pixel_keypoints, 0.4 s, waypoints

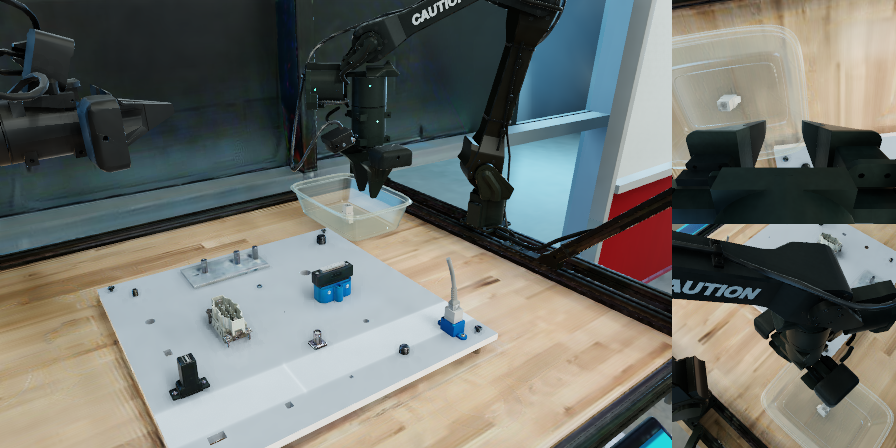R 57 -63 898, 1 92 39, 44 34 -83, 37. Camera 396, 0 -92 -40

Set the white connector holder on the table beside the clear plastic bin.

R513342580506430578520443577
